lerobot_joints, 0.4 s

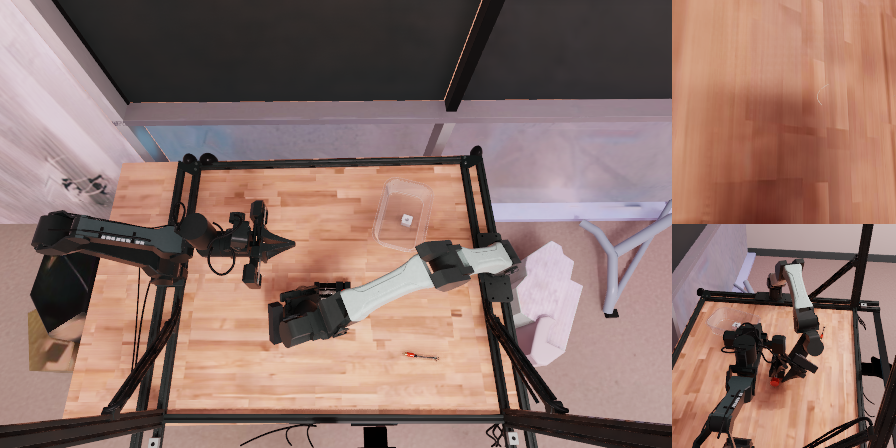R joints 20 142 117 -38 40 0, 532 78 39, 54 -49 -69, 0 -82 58, 42. Camera 452 314 1067, -1 -39 -92, -100 1 0
{"j1.pos": 20.1, "j2.pos": 142.1, "j3.pos": 116.7, "j4.pos": -38.0, "j5.pos": 39.9, "j6.pos": -0.2, "grip.pos": 57}

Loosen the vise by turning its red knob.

{"j1.pos": 19.3, "j2.pos": 143.6, "j3.pos": 117.1, "j4.pos": -37.5, "j5.pos": 38.0, "j6.pos": -0.2, "grip.pos": 58}
